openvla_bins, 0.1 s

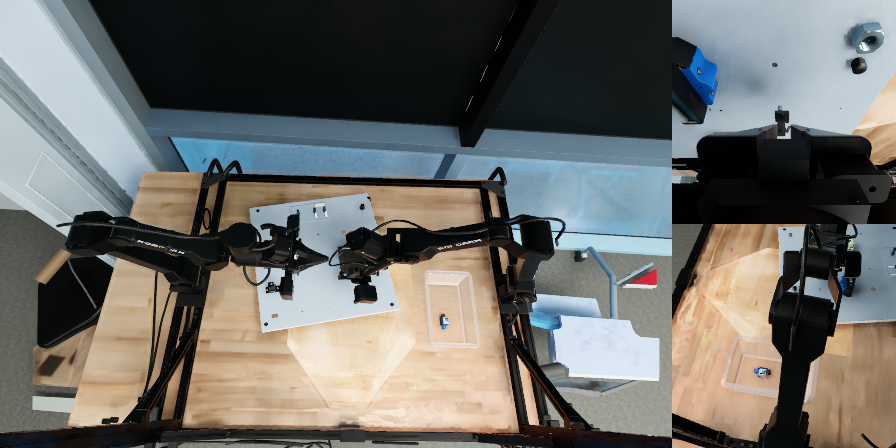R 21 140 1014, -64 41 66, 12 89 -43, 11. Camera 1057, 3 -44 -90

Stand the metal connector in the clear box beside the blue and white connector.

139 131 127 128 131 129 0
